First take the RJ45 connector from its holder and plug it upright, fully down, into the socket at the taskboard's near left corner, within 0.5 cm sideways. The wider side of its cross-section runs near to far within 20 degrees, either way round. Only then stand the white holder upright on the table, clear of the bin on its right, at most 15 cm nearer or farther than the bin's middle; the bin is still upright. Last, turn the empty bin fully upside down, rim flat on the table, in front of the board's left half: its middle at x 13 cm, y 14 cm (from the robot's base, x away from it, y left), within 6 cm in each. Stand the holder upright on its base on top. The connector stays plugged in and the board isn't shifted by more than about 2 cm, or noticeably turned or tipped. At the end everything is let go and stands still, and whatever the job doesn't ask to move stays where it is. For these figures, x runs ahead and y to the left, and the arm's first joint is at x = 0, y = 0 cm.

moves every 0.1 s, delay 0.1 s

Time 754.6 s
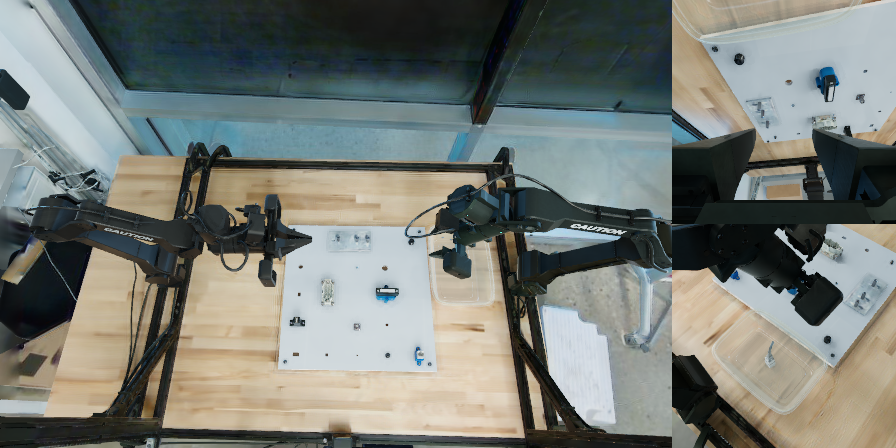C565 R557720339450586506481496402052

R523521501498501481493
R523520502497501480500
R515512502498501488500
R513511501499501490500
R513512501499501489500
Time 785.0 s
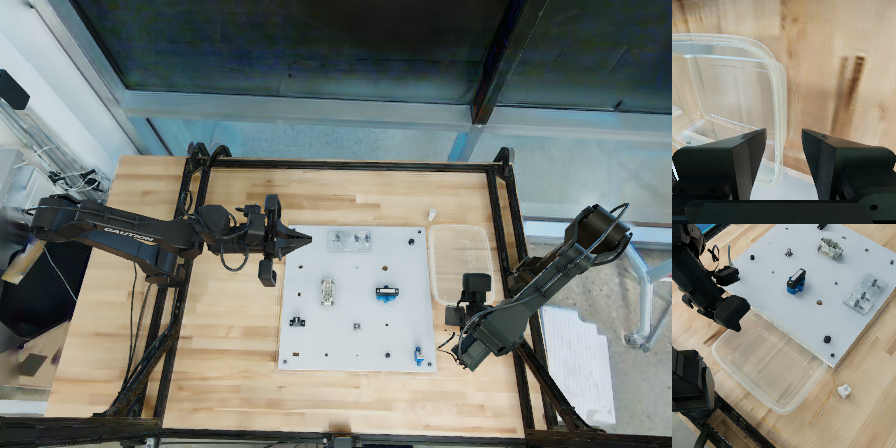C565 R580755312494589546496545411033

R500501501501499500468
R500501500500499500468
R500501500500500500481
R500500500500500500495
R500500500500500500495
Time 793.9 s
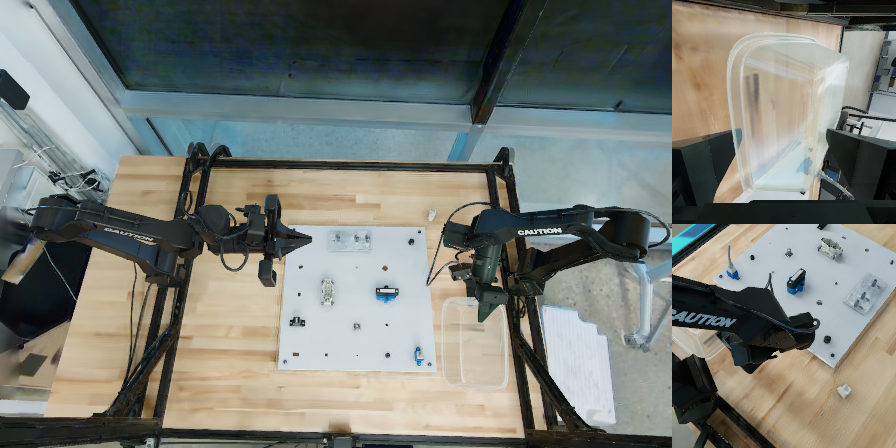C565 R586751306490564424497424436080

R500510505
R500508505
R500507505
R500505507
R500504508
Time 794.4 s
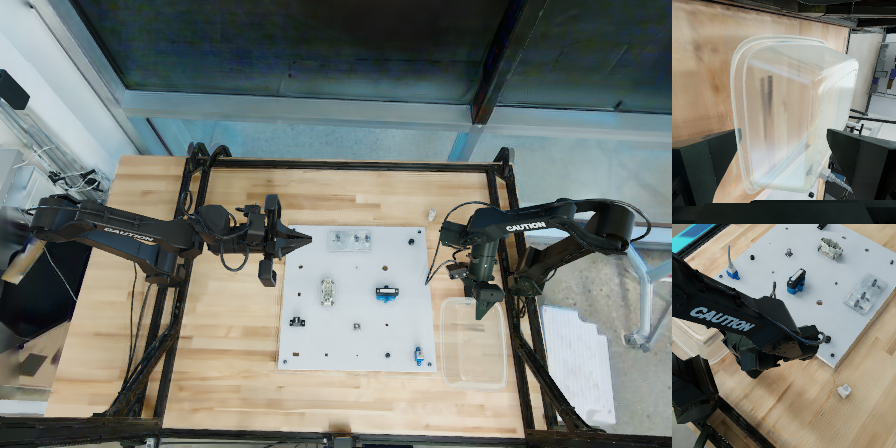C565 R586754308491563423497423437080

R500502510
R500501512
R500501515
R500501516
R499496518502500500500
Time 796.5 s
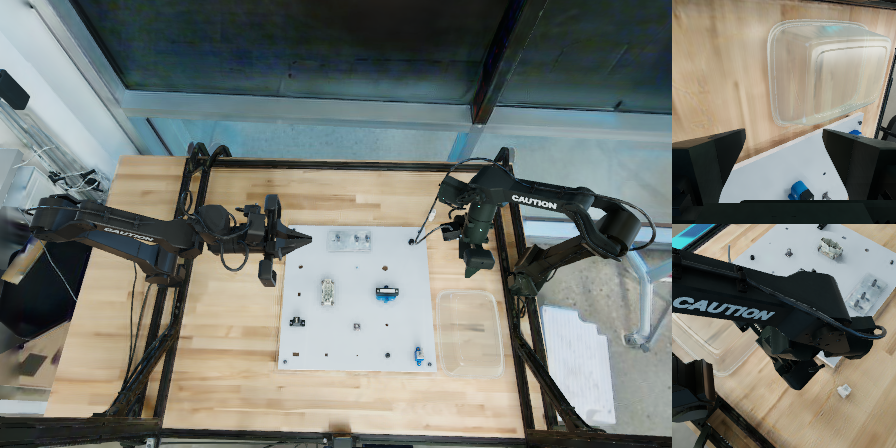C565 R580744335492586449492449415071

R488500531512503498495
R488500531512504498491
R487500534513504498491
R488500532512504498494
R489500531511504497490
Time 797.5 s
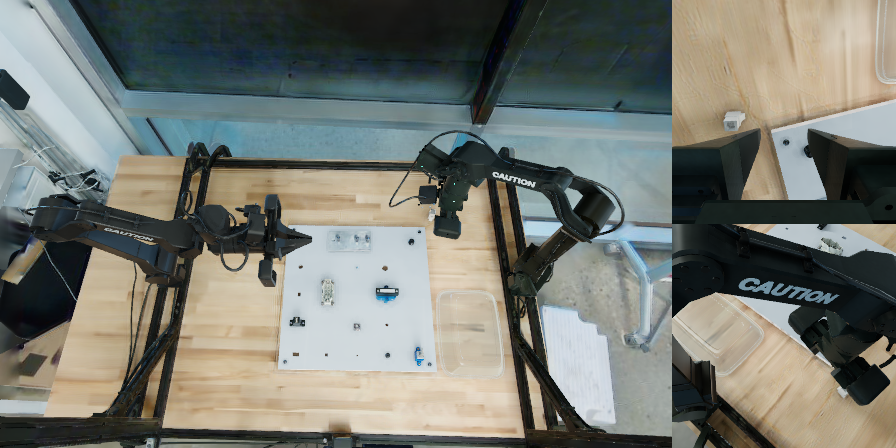C565 R570745367498599488477488403042

R492502520507502499500
R495507512503501500500
R496512510
R496513510501501499500
R496511508
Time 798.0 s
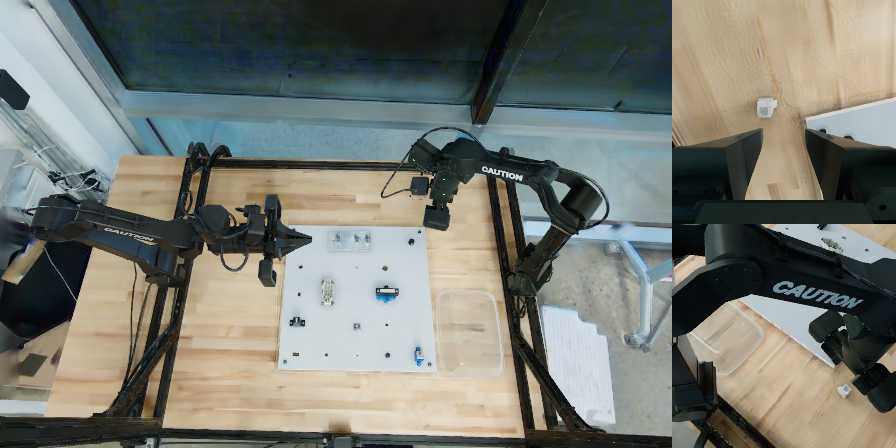C565 R567748376500600497474497403039

R497508507
R497507506501500500500
R498505505
R498505504
R498505504501500500500
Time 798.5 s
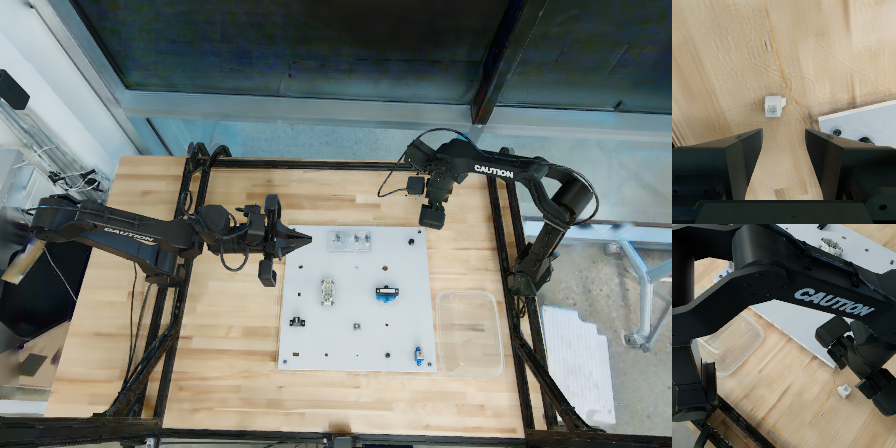C565 R566752379501600498474499404039

R498505505
R498504504
R499502502
hold
hold
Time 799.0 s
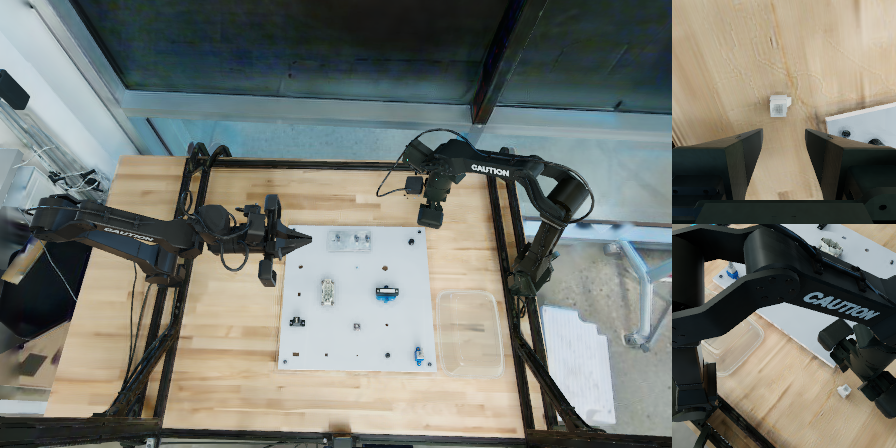C565 R566754380501600499474500404039

hold
R507508501501496500500
R515515502501492500500
R512516501500494500500
R504512500
R500507500
R500505500
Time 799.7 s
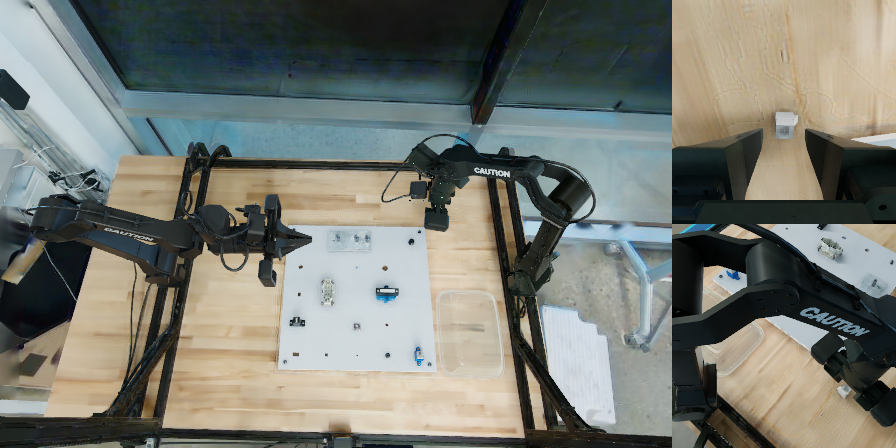C565 R570760381501600500481500402039

R500503499
R500502499
R500502499500500500461
R500501500500500500461
R500500500500500500475
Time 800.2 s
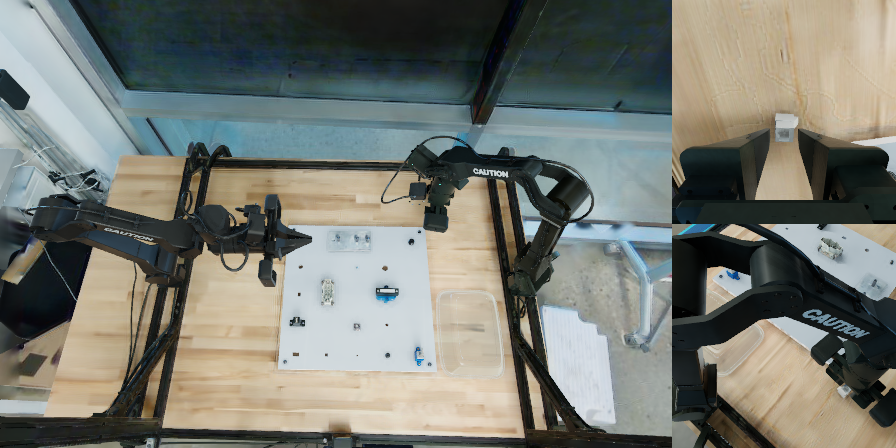C565 R570761381501600500481500402021

R500500499500500500485
R500500499500500500485
R501501500500500500485
R500496500
R500492500
R500480500
R500470500
R500479500
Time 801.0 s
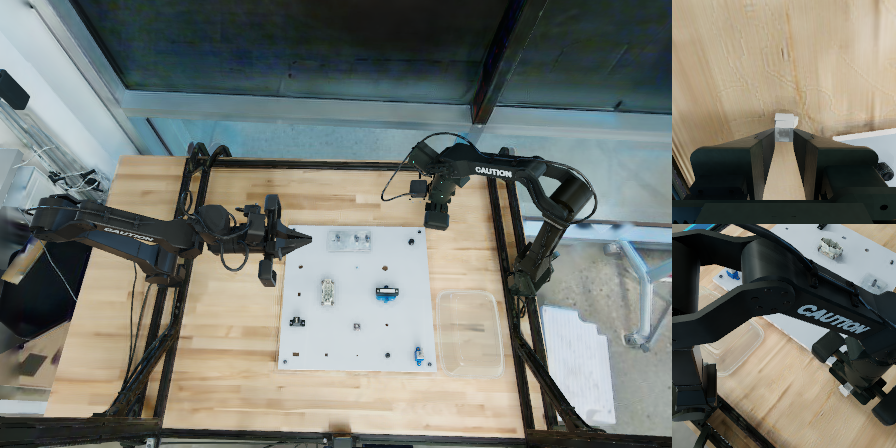C565 R569756381500600500481500402016

R500493500
hold
hold
hold
R501478496
R503458491
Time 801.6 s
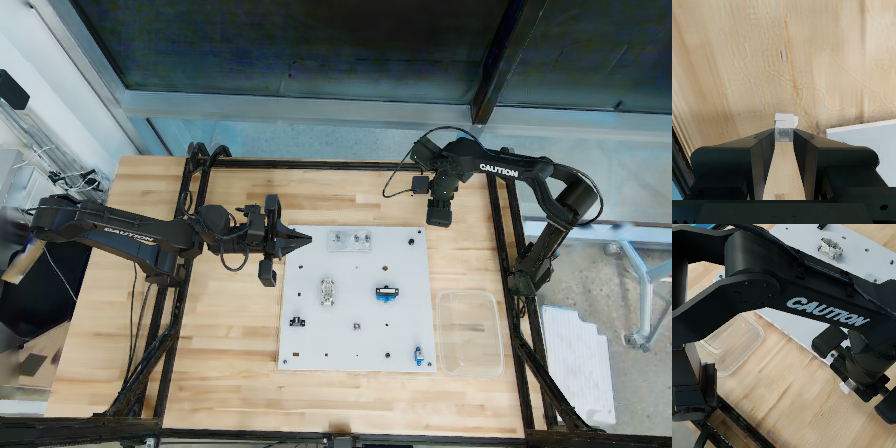C565 R570751381500600501481501402016

R505464479
R507482469
R507491467
R508495466
R508499465
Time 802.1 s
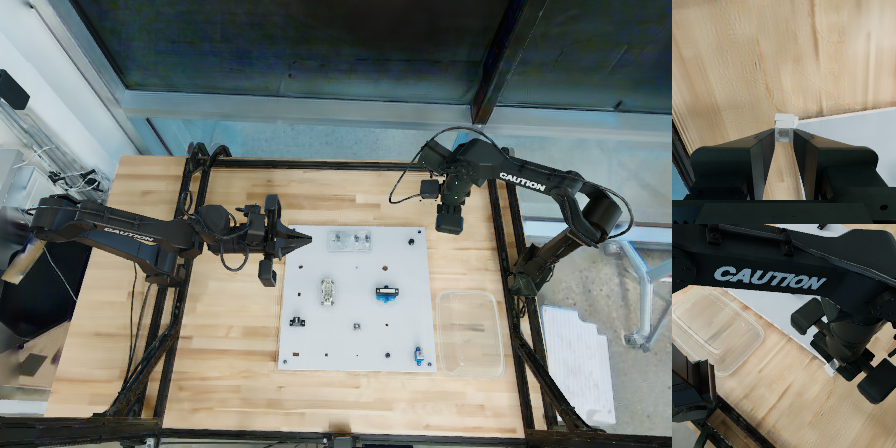C565 R572739368500600500481501402016

R508500464
R508500465
R508500464499500500490
R508500464
R508500464
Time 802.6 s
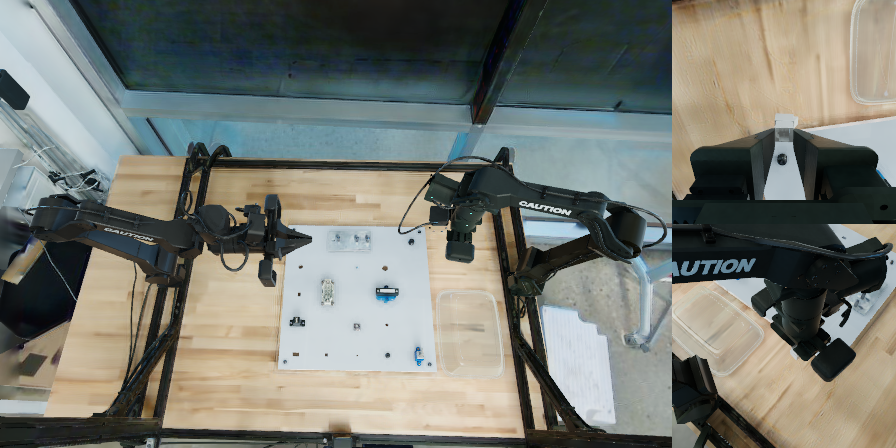C565 R576739350501600501481501402016

R508500464
R508500465
R508500464
R508500464
R509501465499500500490
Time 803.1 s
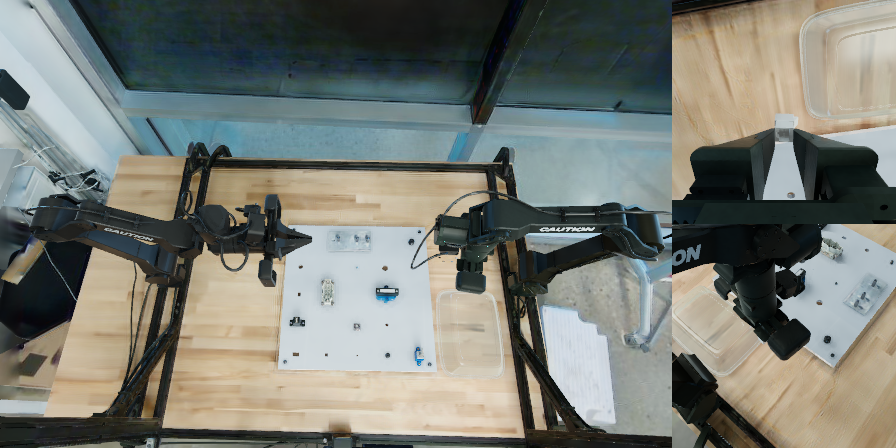C565 R579738332500600501481501402016

R509501465
R508500464
R508500464
R508500464
R508500464499501499490
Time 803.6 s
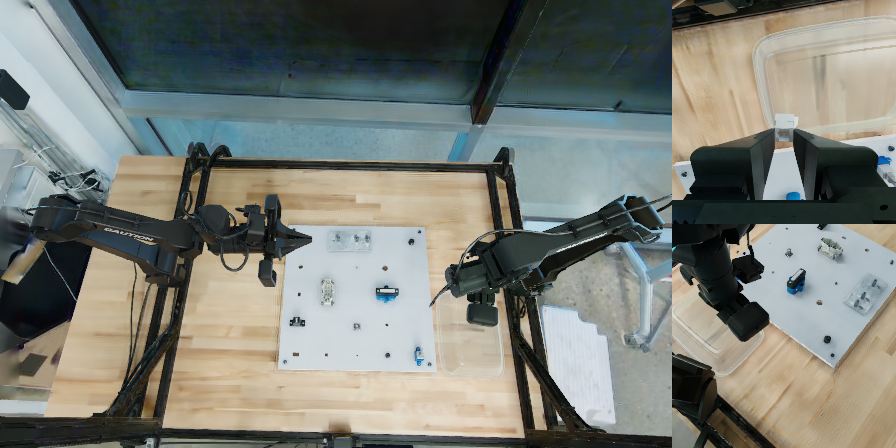C565 R582739314500600501482501402016

R508500465
R507507466
R507515467
R504512479
R502508492
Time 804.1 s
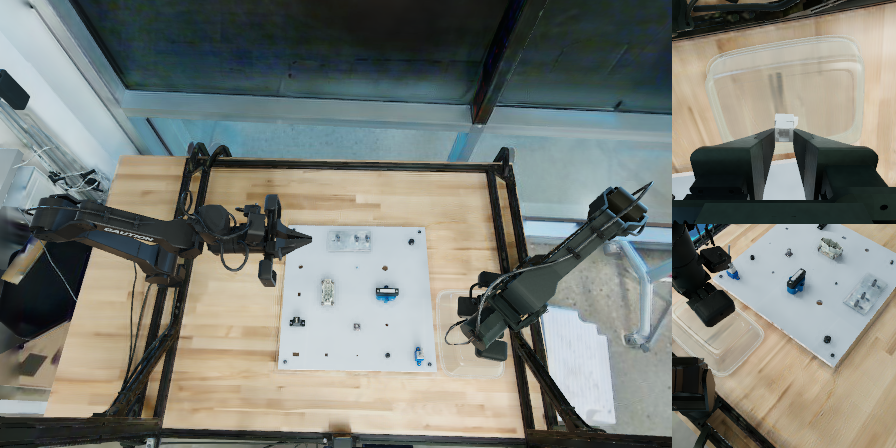C565 R585742298500600500480500402016

R500508499
R500508500
R499505500
R499503500
R501502500
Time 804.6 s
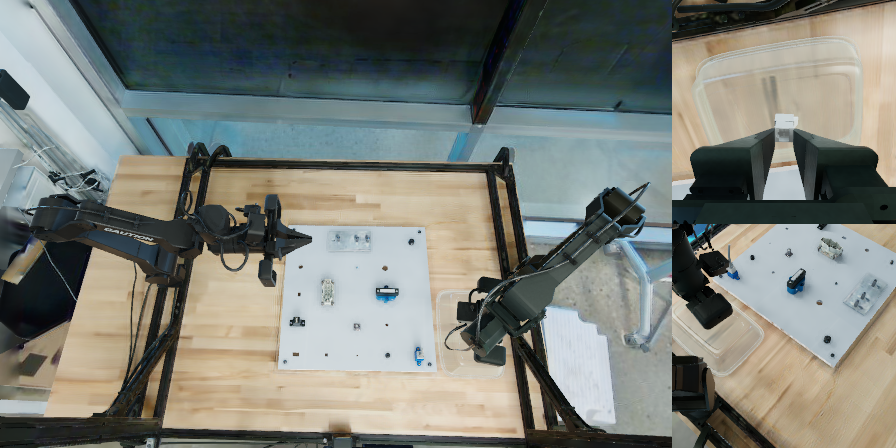C565 R585745297500600501480501402016

R501501500500499500521
R500501500500500500521
R500500500500500500518
hold
hold
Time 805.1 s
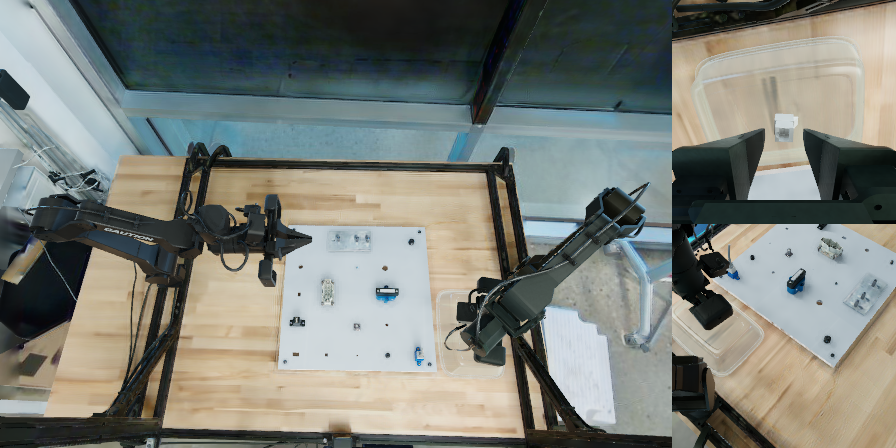C565 R585746297500600501481501402036

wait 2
R500489500
R500479500
R499470493
R499467487
R497464480
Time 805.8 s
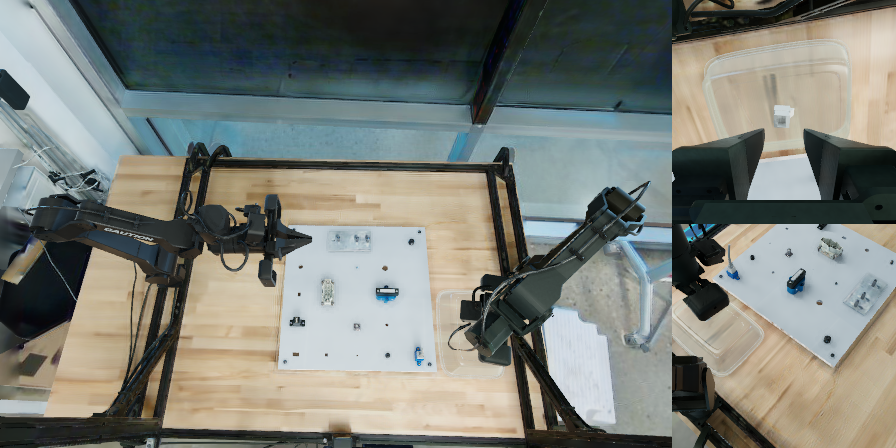C565 R585737295500600501481501402036

R497464479
R498478486
R500494496
hold
hold
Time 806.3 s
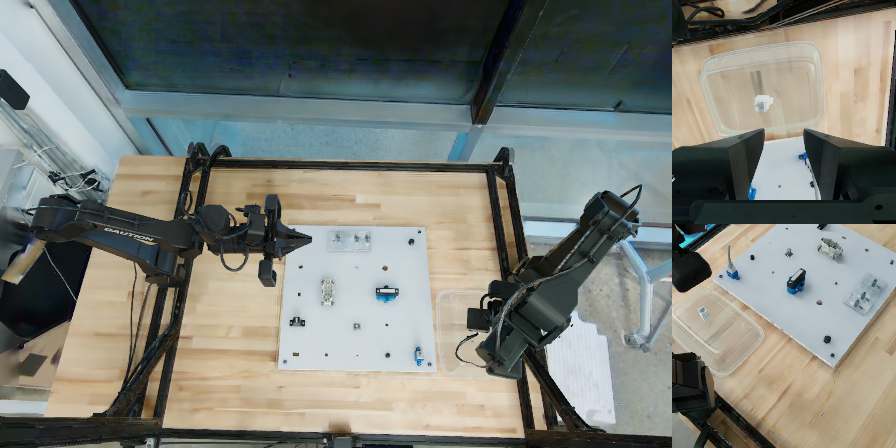C565 R584726289500600501481501402036

hold
hold
hold
hold
hold
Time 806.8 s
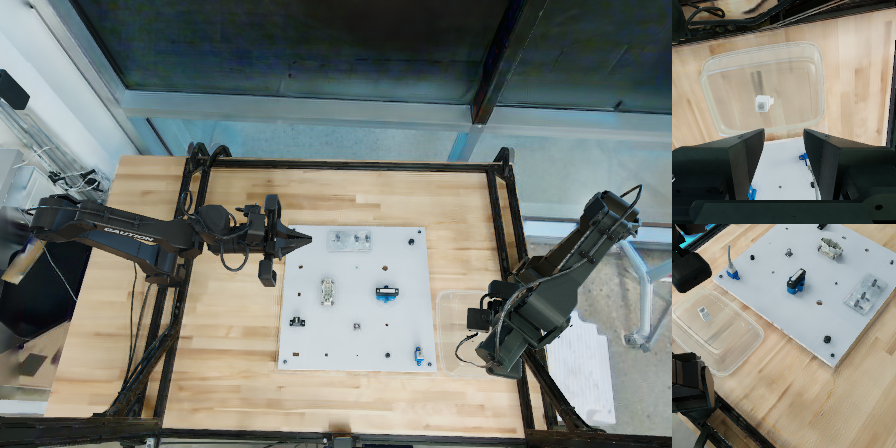C565 R584726289500600501481501402036

hold
hold
hold
hold
hold
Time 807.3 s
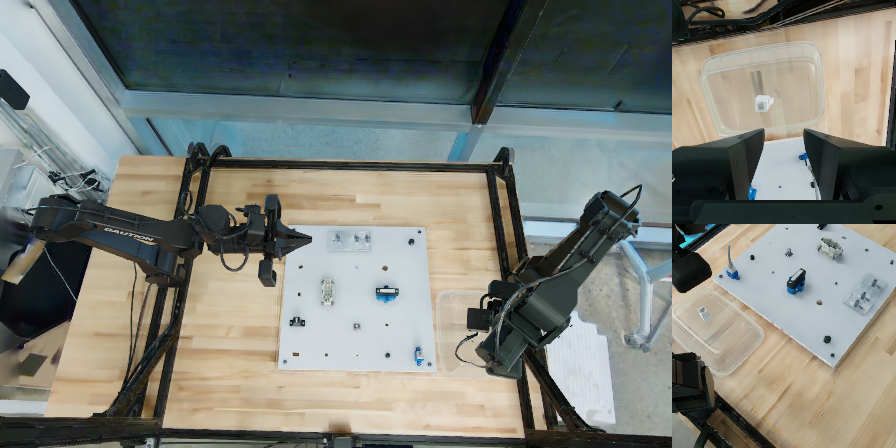C565 R584726289500600501481501402036

hold
hold
hold
hold
hold
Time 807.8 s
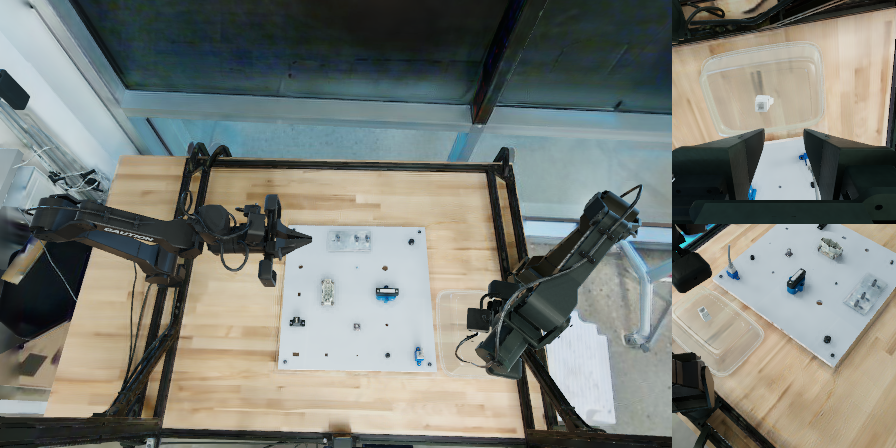C565 R584726289500600501481501402036

done
